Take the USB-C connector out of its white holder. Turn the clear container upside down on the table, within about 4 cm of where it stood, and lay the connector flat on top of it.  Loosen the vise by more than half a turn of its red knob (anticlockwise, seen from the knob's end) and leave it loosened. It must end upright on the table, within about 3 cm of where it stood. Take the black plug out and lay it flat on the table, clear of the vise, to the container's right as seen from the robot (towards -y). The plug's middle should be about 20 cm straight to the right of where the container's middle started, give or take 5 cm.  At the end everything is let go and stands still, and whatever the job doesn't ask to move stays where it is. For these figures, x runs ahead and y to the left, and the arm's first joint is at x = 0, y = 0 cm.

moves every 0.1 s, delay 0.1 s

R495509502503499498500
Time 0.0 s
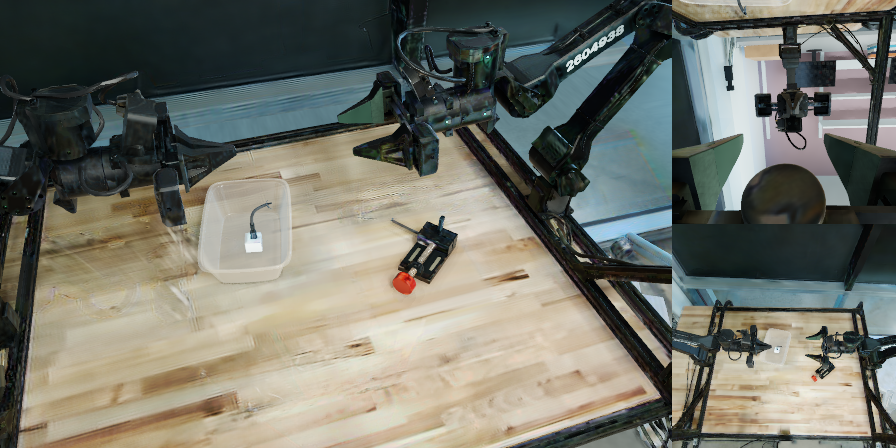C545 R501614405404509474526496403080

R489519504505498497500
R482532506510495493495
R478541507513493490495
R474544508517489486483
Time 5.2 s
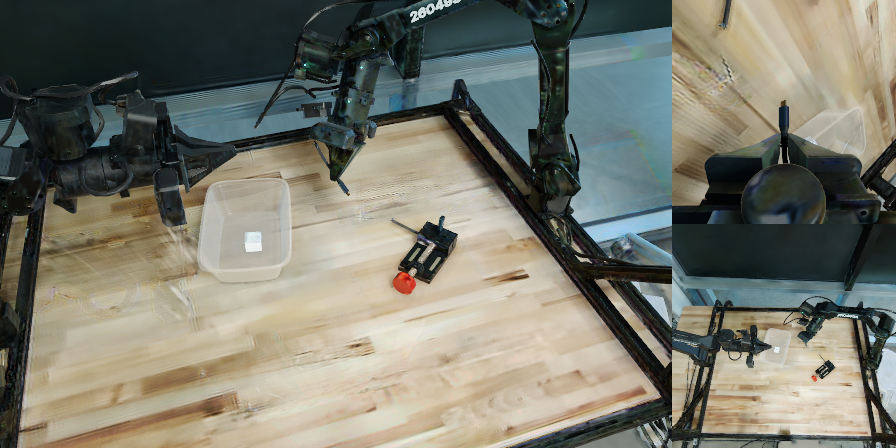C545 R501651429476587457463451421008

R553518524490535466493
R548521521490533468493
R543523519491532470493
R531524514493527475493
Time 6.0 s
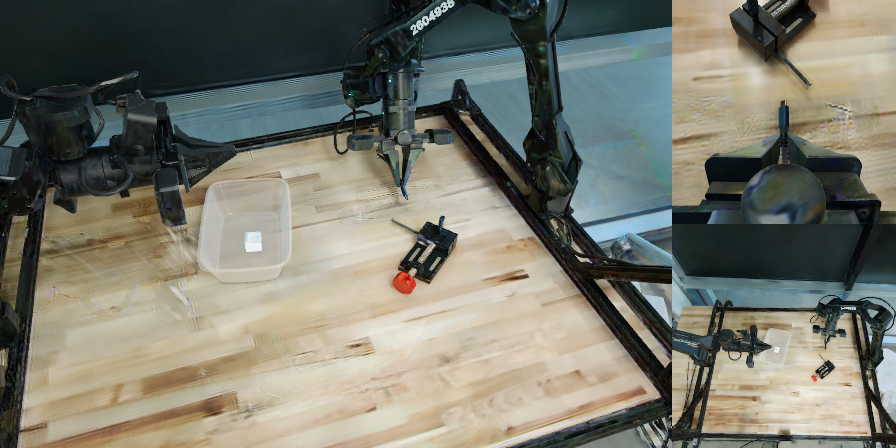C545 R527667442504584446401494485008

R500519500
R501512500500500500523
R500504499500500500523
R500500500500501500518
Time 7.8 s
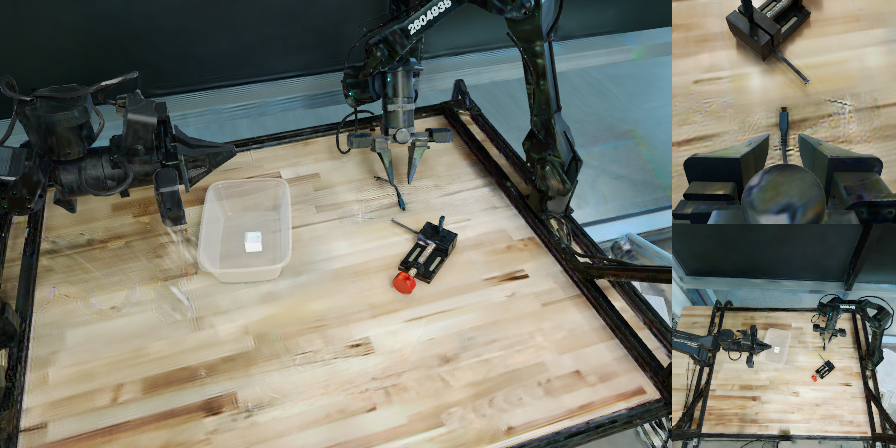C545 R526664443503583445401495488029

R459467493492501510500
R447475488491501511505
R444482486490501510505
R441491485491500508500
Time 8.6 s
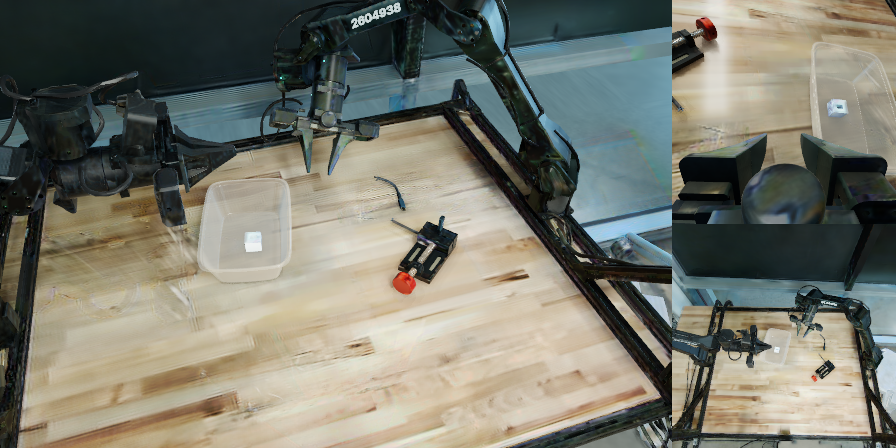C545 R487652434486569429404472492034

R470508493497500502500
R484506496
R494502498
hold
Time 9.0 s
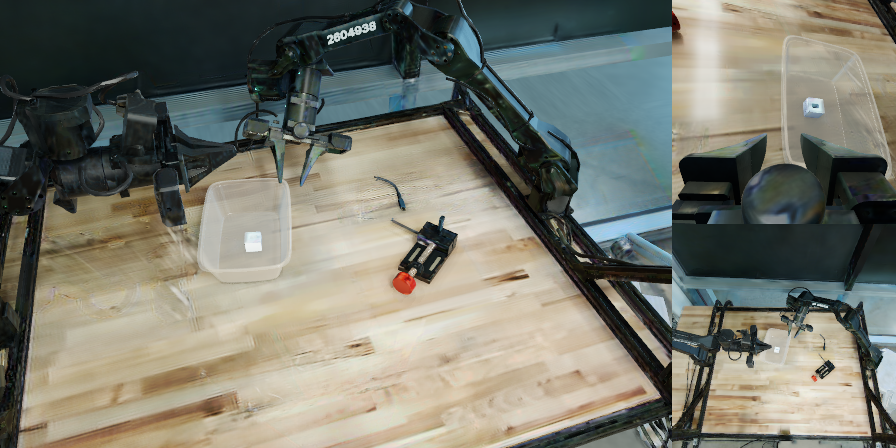C545 R477655432484566426405470493034

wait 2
R498508493
R496517485
R496519480
R496517483
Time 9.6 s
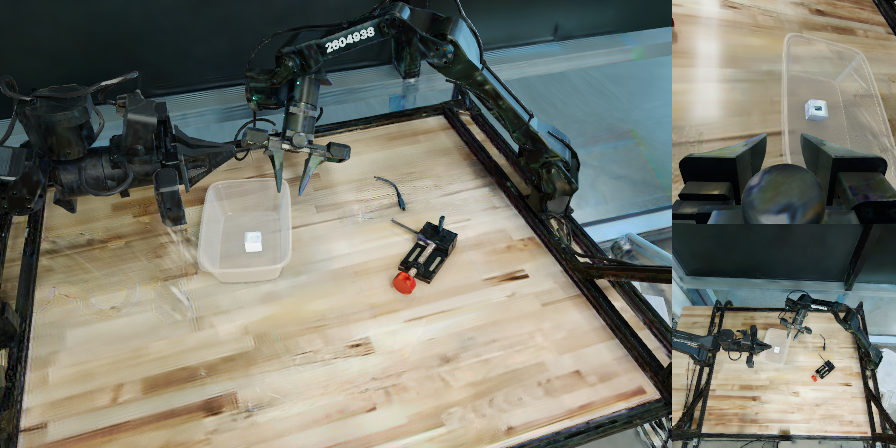C545 R477659428485566426405470493034

R498510490500500500466
R499503497500500500466
R500500500500500500479
R500500500500500500494
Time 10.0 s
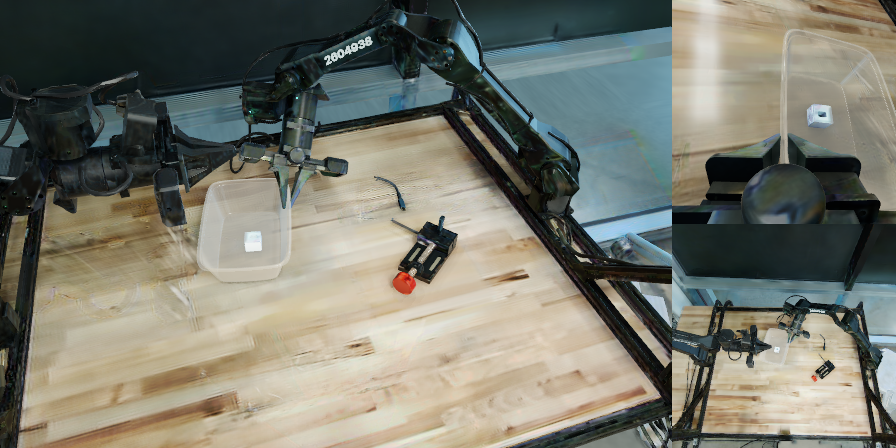C545 R476663424484566426405470493007

R500500500500500500494
R500500500500500500494
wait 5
R501491500501500501494
R501482500502499503494
R501478501507496510494
R501478502512494517494
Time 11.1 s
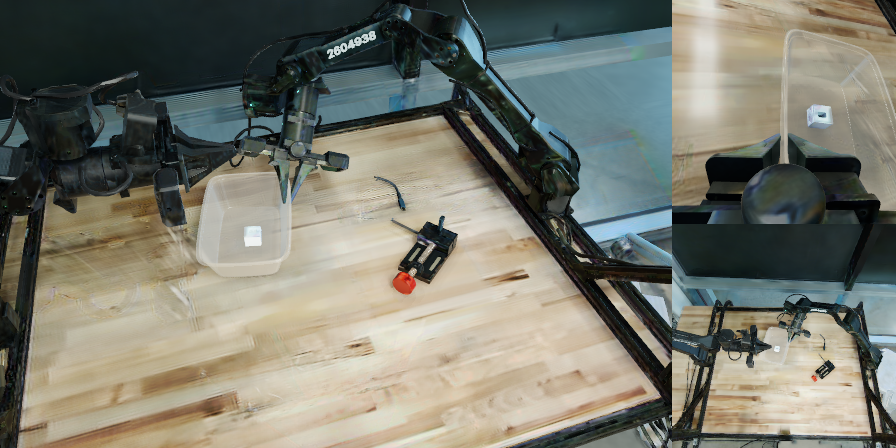C545 R476658425483567428406467491006

R501481503517492524500
R501482503518491526500
R501484504519490527500
R499485505520490527496
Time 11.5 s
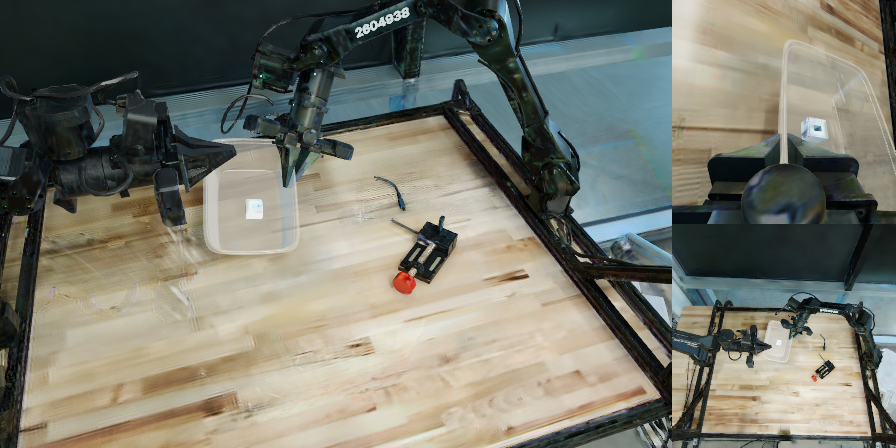C545 R478651425468574441423444471003

R497486505520490528500
R496488505519490527500
R494489505519490527500
R493489505519491527499
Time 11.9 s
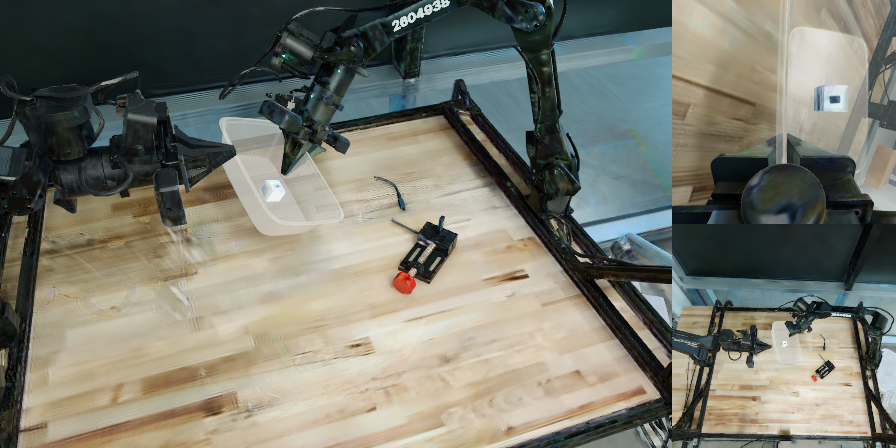C545 R477647427448572454453431445001

R492490505519491528499
R491490504519490528499
R490491505520490527499
R488491504520491527499
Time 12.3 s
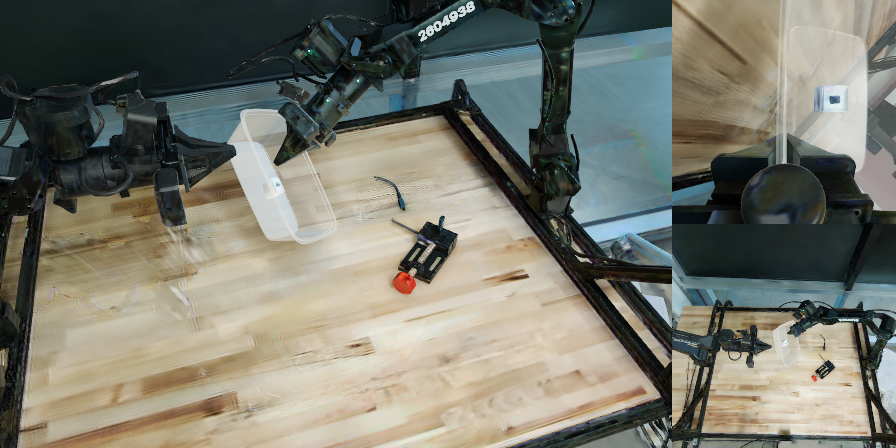C545 R474644429428558463489437423001

R486492504520491527499
R486493504519490527499
R485494504519490528499
R485497503519490527499
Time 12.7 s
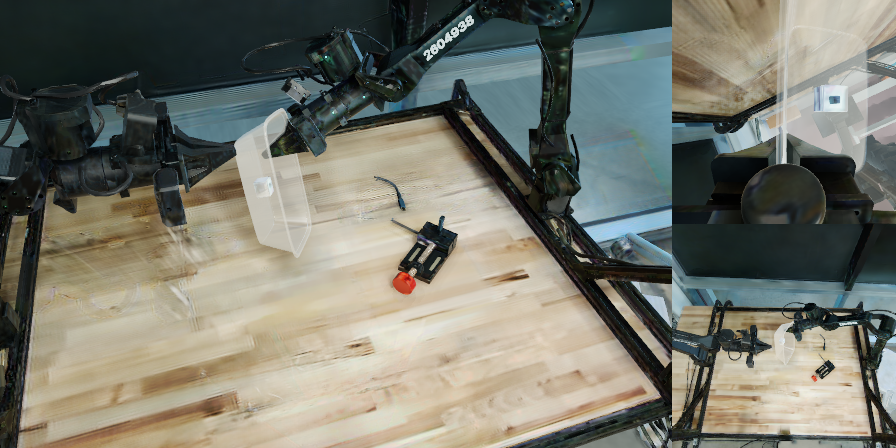C545 R468643432414538465520461410001

R484499503519490527499
R483500503519490527499
R485505502518491525499
R488509502516493523499
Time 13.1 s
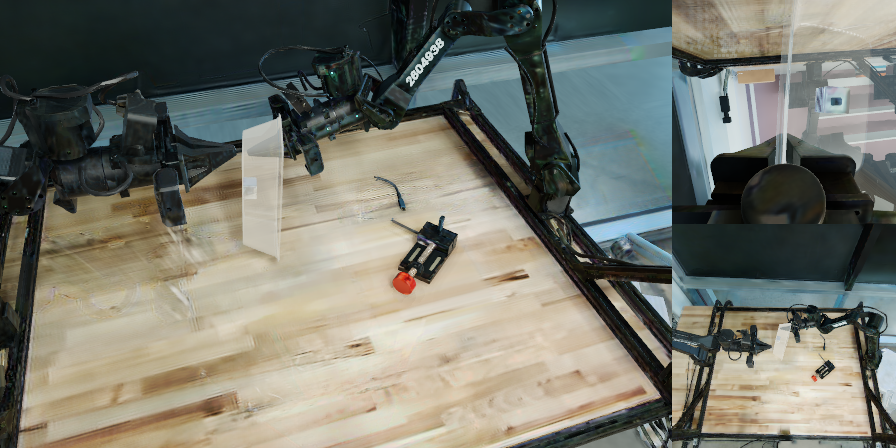C545 R461642433410513458542497409002

R493514502512495517500
R496518501510496512500
R498521501505498505494
R500500500500500500492
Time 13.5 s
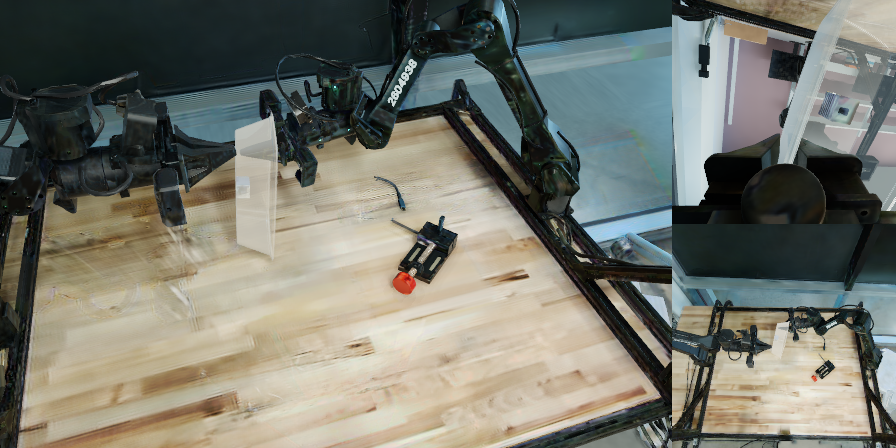C545 R457641433412496452546522414007

R500500500500500500495
R501505498500500498495
R501507500500500498495
R501506500
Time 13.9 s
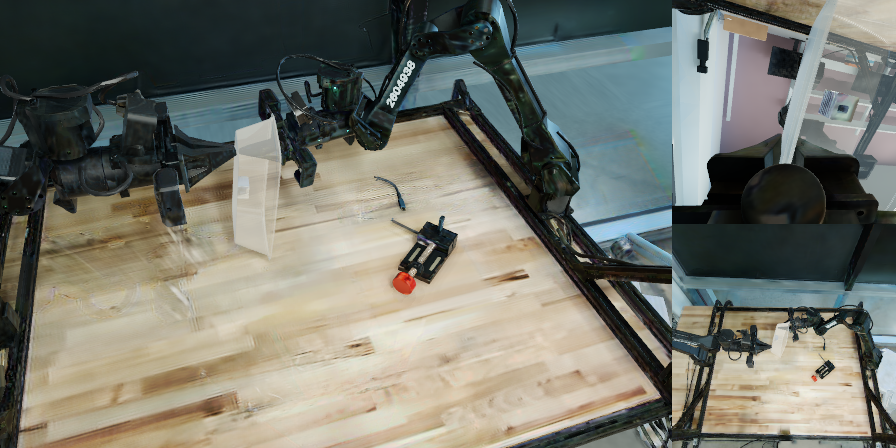C545 R457641433413495452546524414005

R501505500
R501504500
R501504500
R501504500
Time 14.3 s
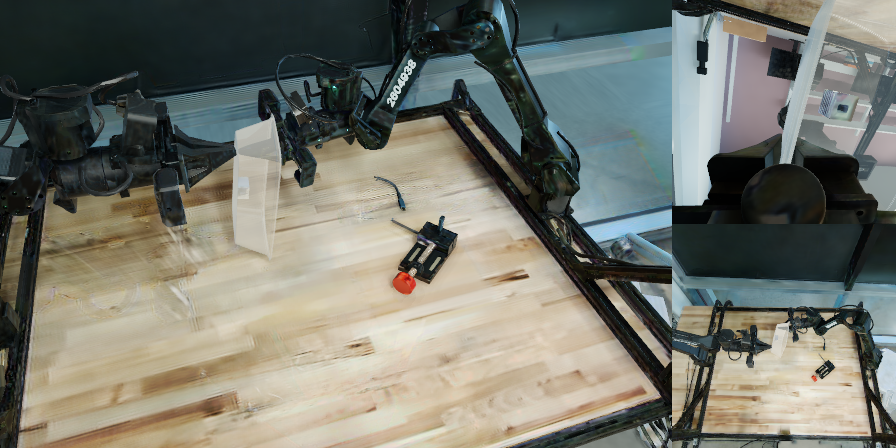C545 R457641433413496452546523415005

R500505500
R500505500
R501504501
R502499500494501498496
R503492499489501497496
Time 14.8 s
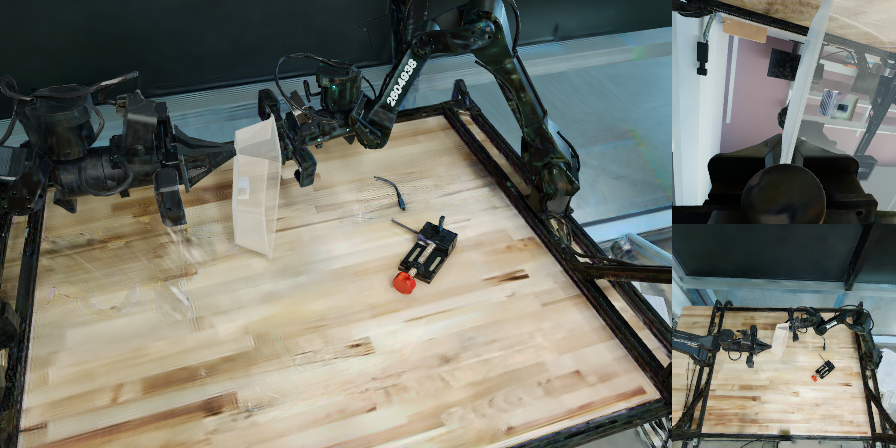C545 R457641433413496452546522414005

R494489495487499499496
R485485493489498503500
R475487490493497507500
R470490489496497509500
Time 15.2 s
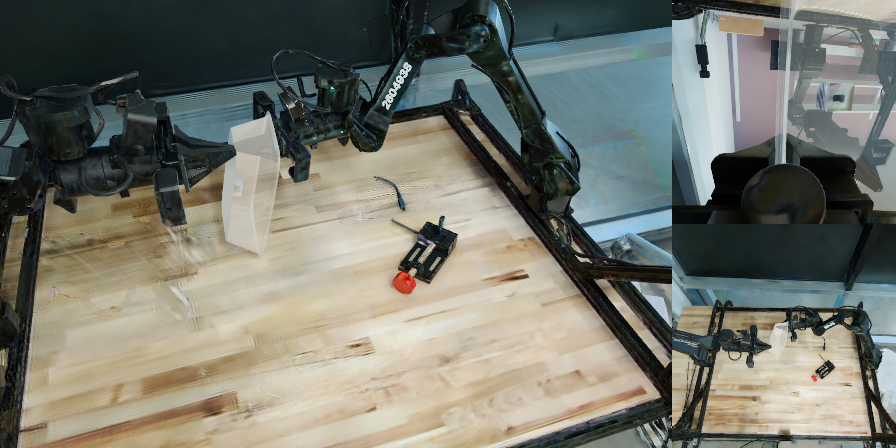C545 R454637431413489452548509412001

R467496487498497508500
R468500487499497506499
R470501488499498504499
R472502489499498504499
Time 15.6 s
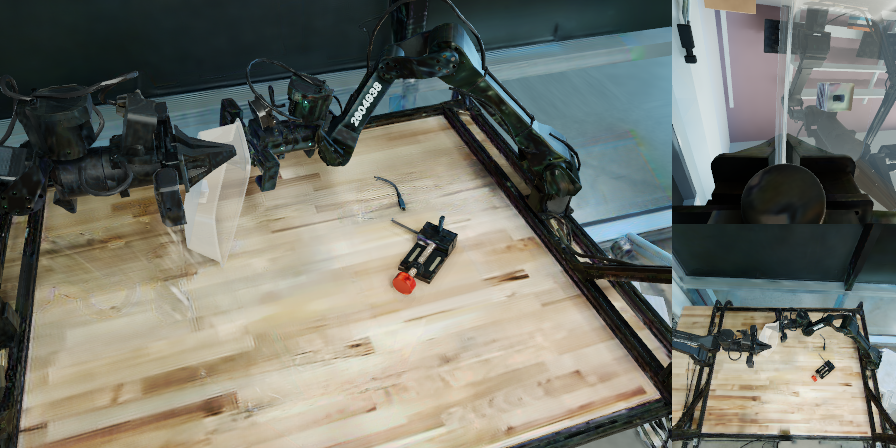C545 R441637426417480448550511414001

R484499494
R495499498
hold
hold
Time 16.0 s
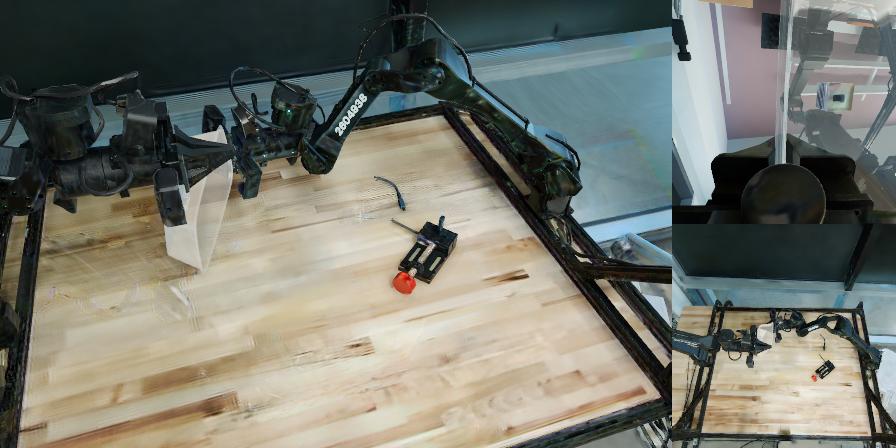C545 R435637423418477448551512415001

hold
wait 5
R501506500
R502511500500500502499
R506513502501501502499
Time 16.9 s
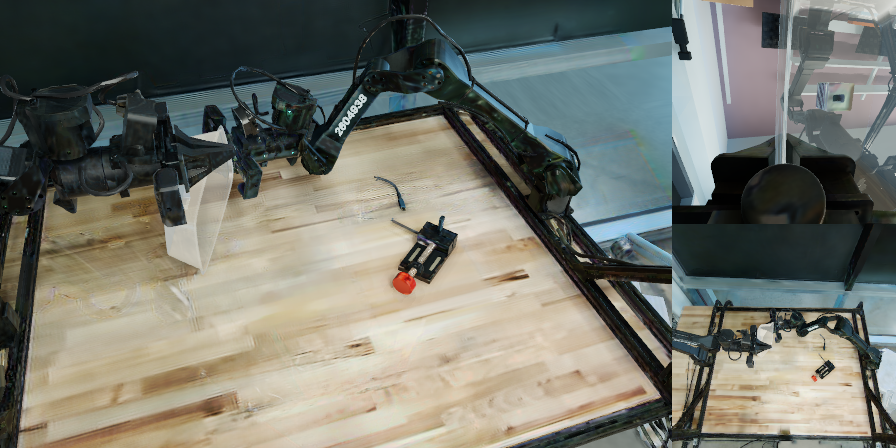C545 R435638424418477448551512415001

R509512503
R511509503502501501499
R512510503503501500499
R514511503503502500499
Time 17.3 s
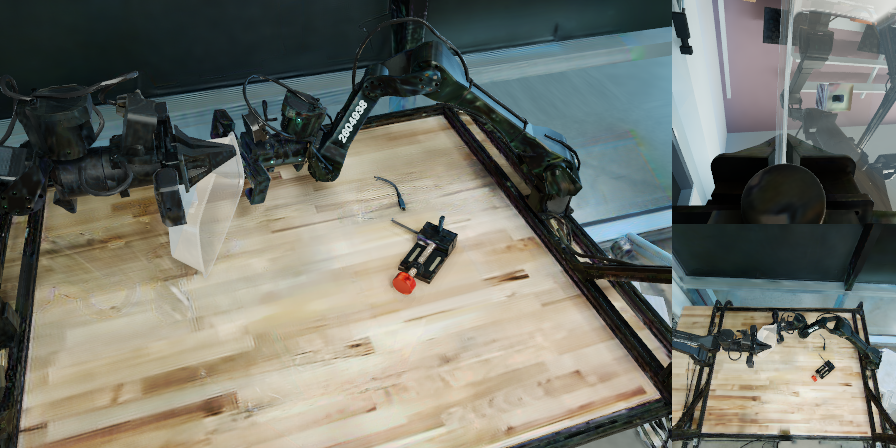C545 R439640425418474448549515414002

R514512503502502499499
R508510502
R503507501
R501507500
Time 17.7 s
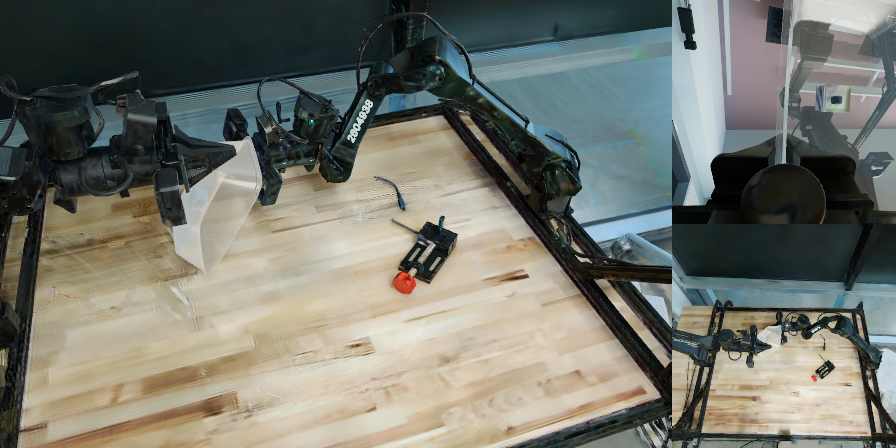C545 R443641426418474450547518414002

R500507500
R500506500
R500505499
R500506500
R500506498
R500506500
R501504499501500499515
R501504500500500499515
R507507503502501496512
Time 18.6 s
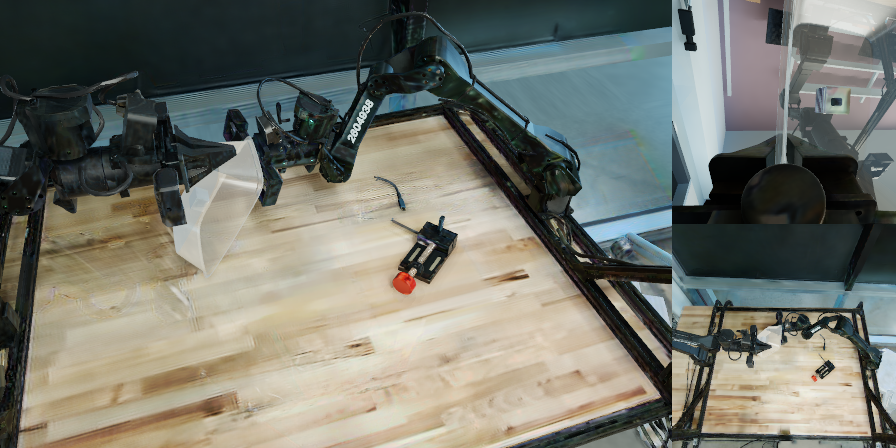C545 R443643426417476450547518414009

R513507507504502495500
R517510508506503493500
R518511508506503493500
R518510508505503493500
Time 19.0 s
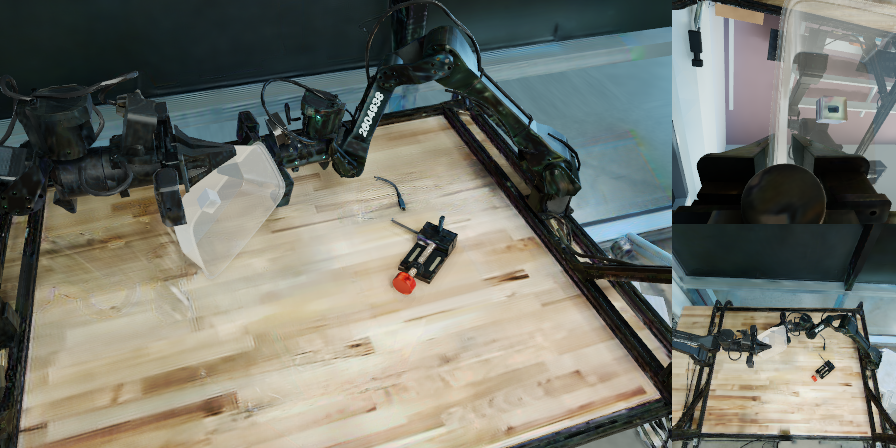C545 R448646429414485451546519413016

R517510508505503493500
R517512509505503493500
R517511509505503493500
R518514506503502492515
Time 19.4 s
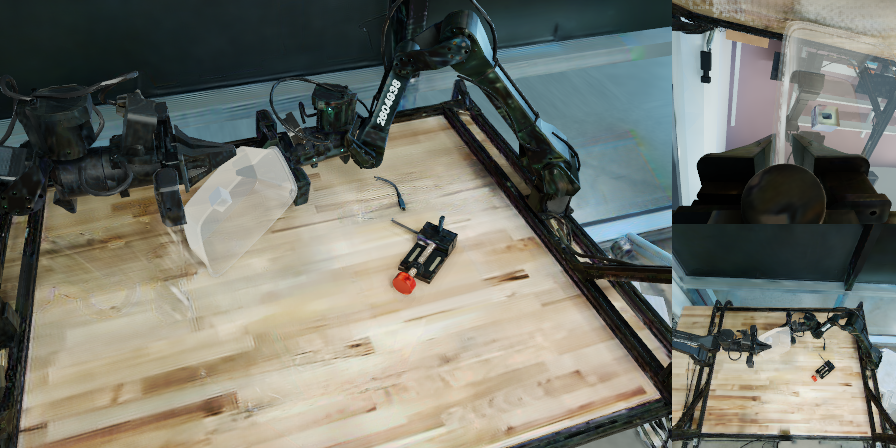C545 R455650432411497454544521413016

R518516505502501491515
R517517504501501491521
R516518504500500491513
R515520503499500490509
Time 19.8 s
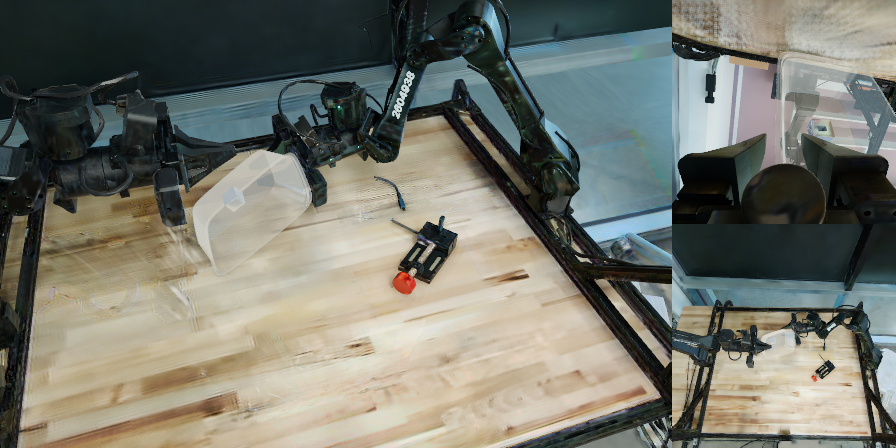C545 R463656435411509456545517412038

R513521503499501490500
R513521503500501490500
R512522504500501490500
R513521504499501490500
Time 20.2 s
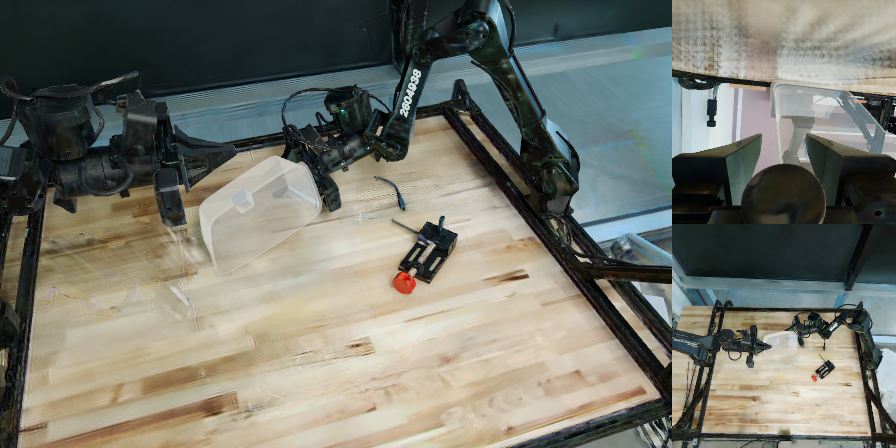C545 R468664436412521456546510412044

R514519505499502491500
R516520505499501491500
R516518505499501491500
R519514507501501492500
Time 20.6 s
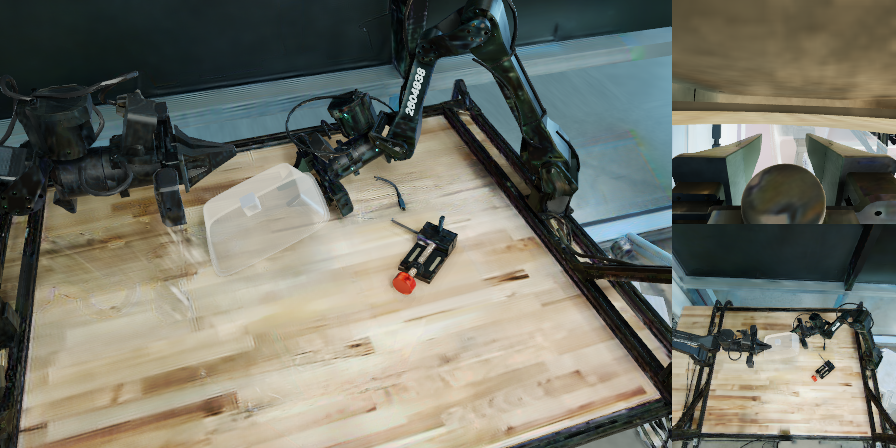C545 R474672438415531458545503411044

R520510508502501493500
R520506509502500495500
R520504509501500497500
R519502508
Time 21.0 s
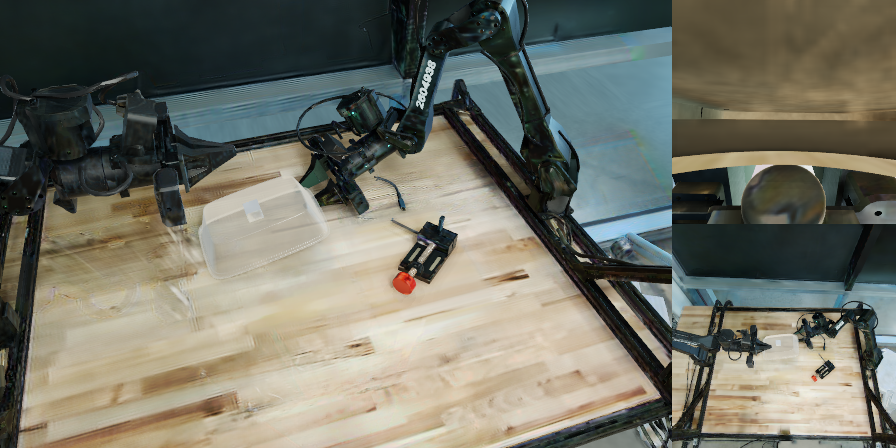C545 R482675442417539459545501411044

R518500508
R511500504
R503500501
hold
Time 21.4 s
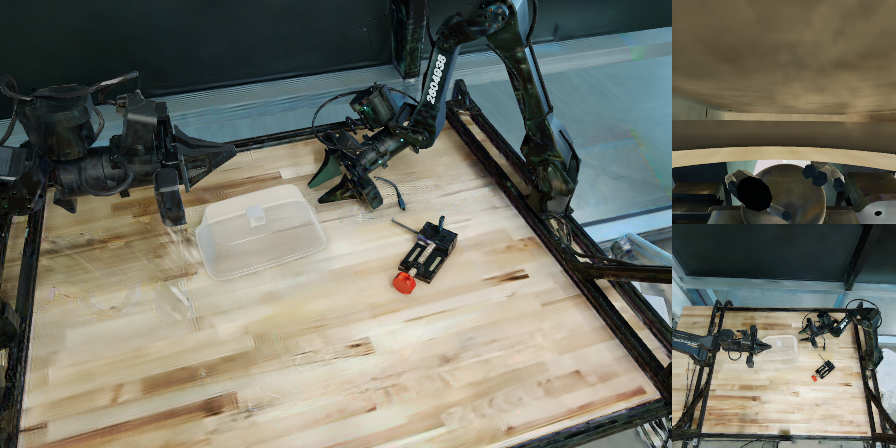C545 R488675444418539459545501411044

hold
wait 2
R508495502501498499500
R516490506502496498500
R525489505506487496500
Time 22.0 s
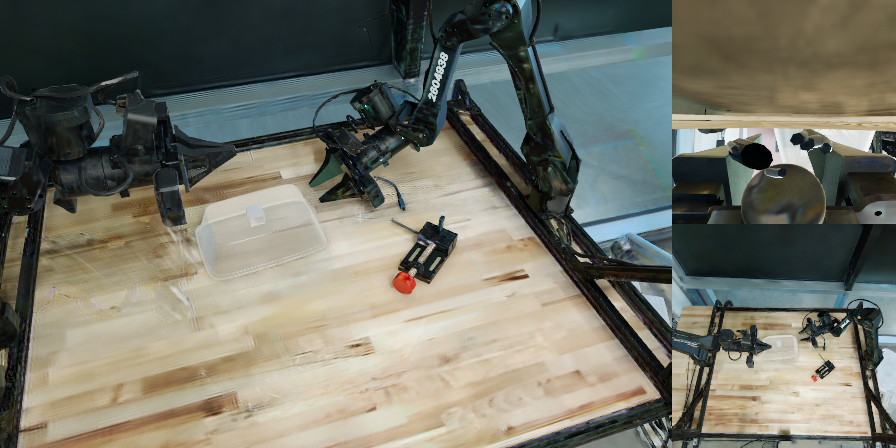C545 R489674445419540458546501411044

R530489503510479495500
R537489498512471493500
R541487497513468493500
R542488497514467493493
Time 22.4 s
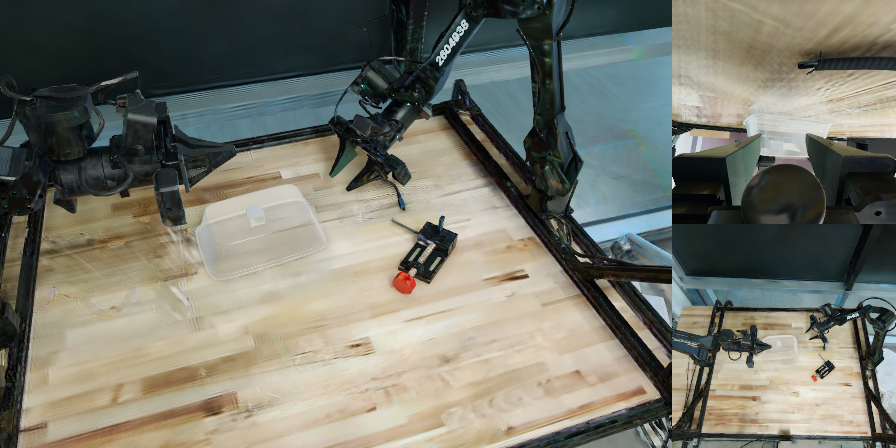C545 R502669447438553442571508430044

R542491497514468492493
R540494498514468492492
R540497497514468492500
R534502498513469492500
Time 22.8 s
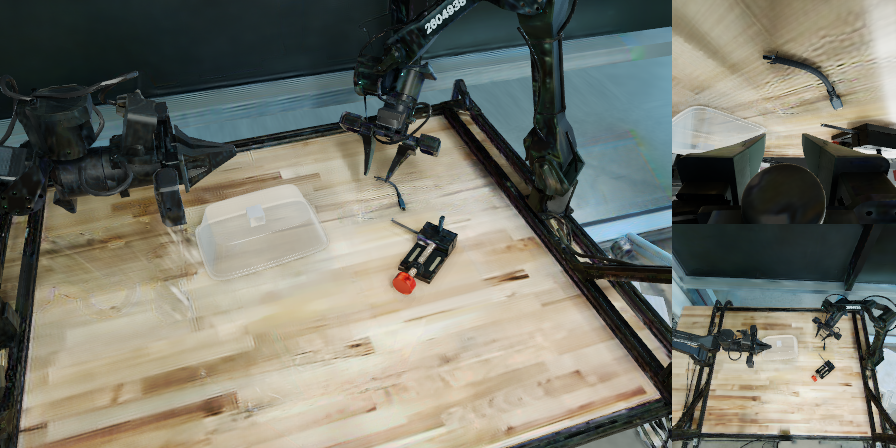C545 R518665446474570433595508471035

R529505500512471492500
R518510501510477494500
R510513502508482496500
R503509502504491498500
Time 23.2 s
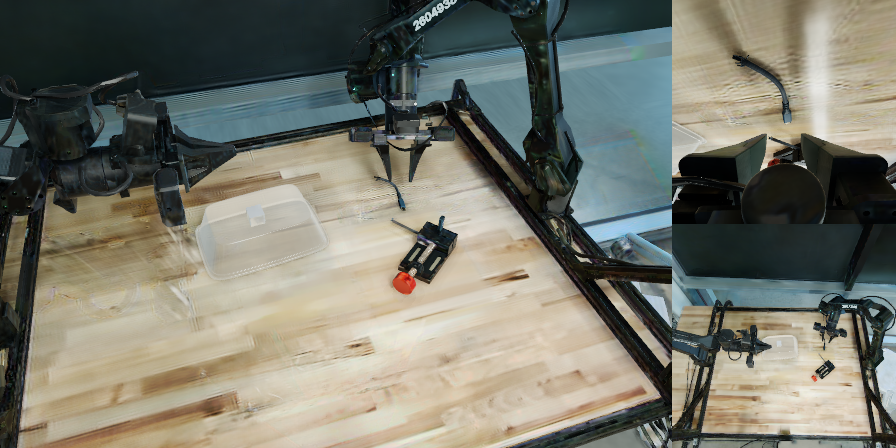C545 R527668447504581441600501508034

R501503501501497499500
hold
hold
hold
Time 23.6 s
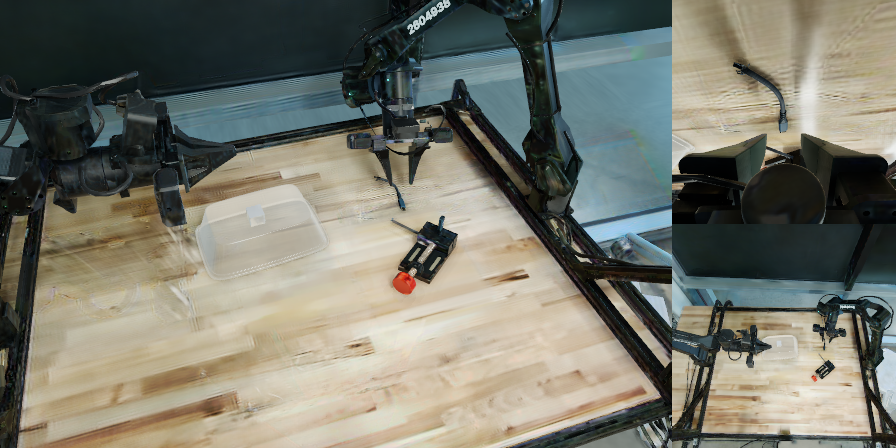C545 R527669447508582444599500514034

hold
R501505496
R501511493
R502514491
R502514491
R502513492
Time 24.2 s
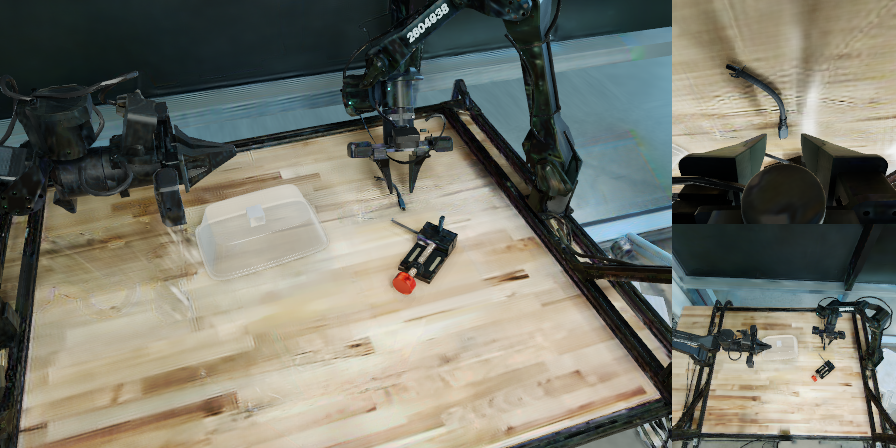C545 R527673445508582444599500514034

R501512492
R501507495
R501503498
hold
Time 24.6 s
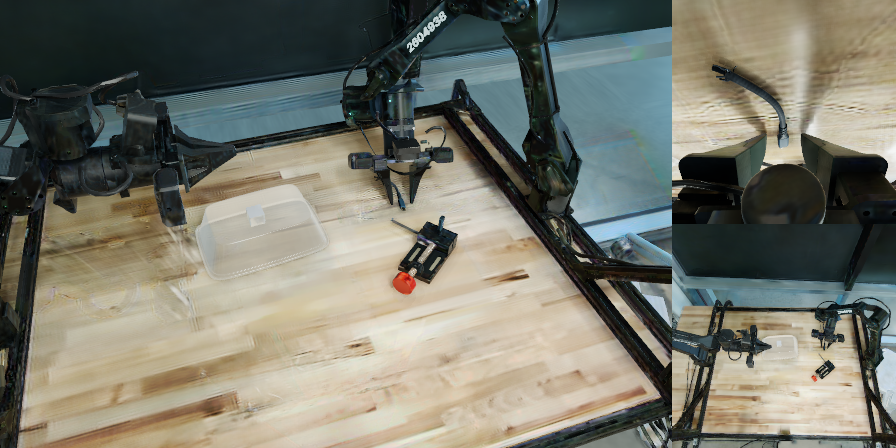C545 R528677442508582443599500513034

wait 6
R501499500
R501497500
R500498500501500500466
R500499500501500500466
R500500500500500501479
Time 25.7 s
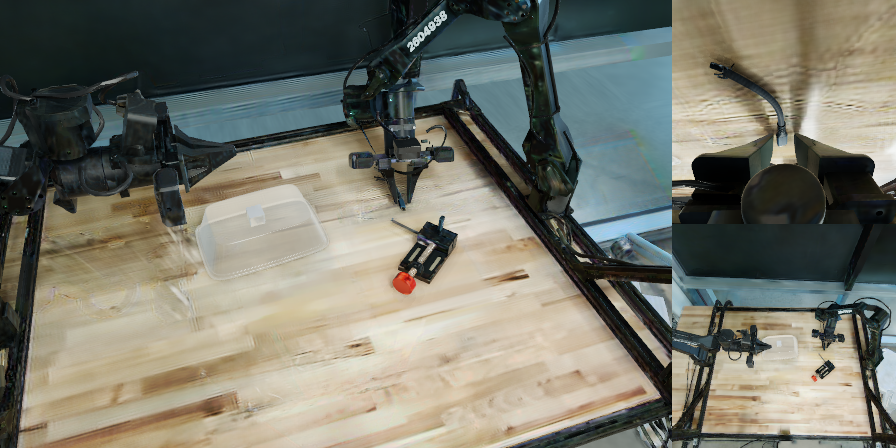C545 R528676442508582444599500514015

R500500500500500500491
R500500500500500500491
R500500500500500500491
hold
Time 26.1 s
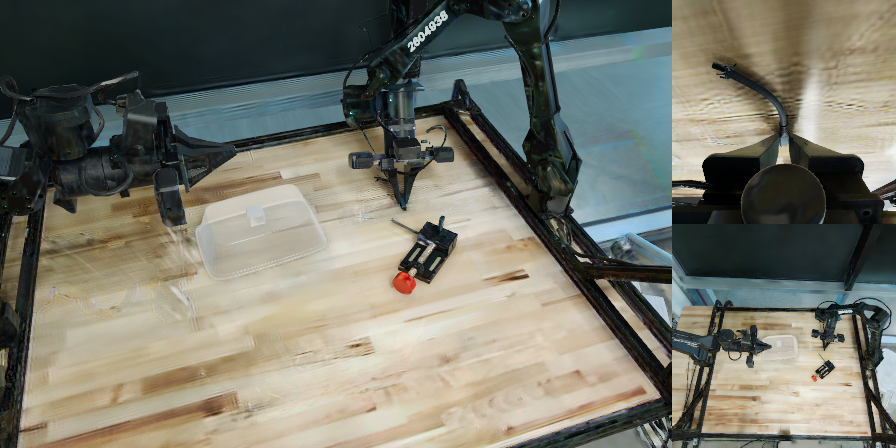C545 R528676442508582444599500514010

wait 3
R498488499500502500491
R498476499500505500491
R481468493500514501491
R466468487499523501491
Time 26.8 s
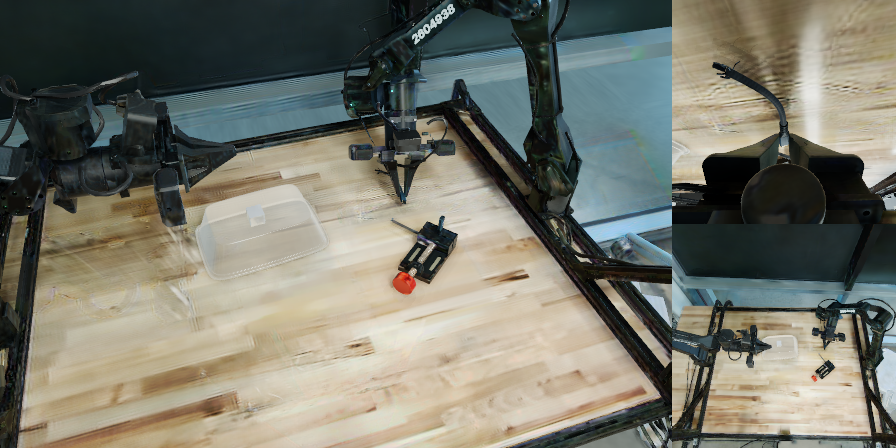C545 R527670442505582444600500508010

R451472482499528501491
R444477480499528501491
R440481479499527500491
R440482479499527501491
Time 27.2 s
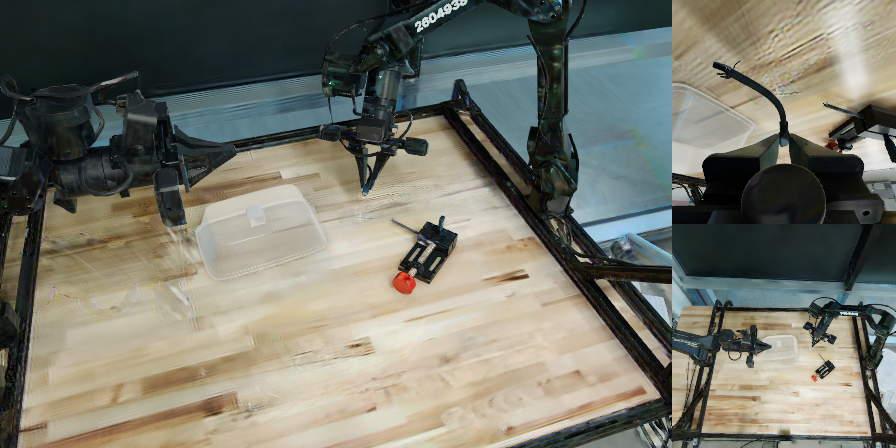C545 R508660434483582445596500472010

R440483478499527501491
R440484479499527500491
R440486479499528500491
R440486478499528500491
